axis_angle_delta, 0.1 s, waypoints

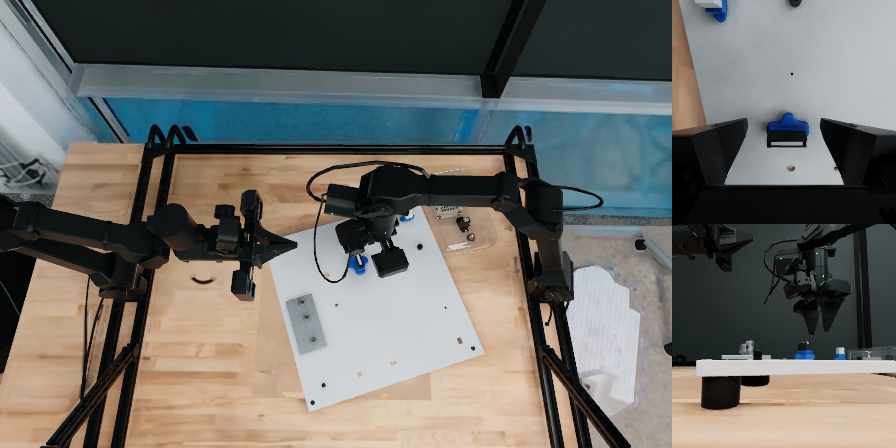R 378 -70 104, -1 -1 -100, -31 95 0, 66. Camera 460 311 1030, 1 -42 -91, -100 -1 0

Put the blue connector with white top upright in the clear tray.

position: 1.5 0.6 -0.3; rotation: 0.16 -0.03 0.99 1.2; gripper: 6.8
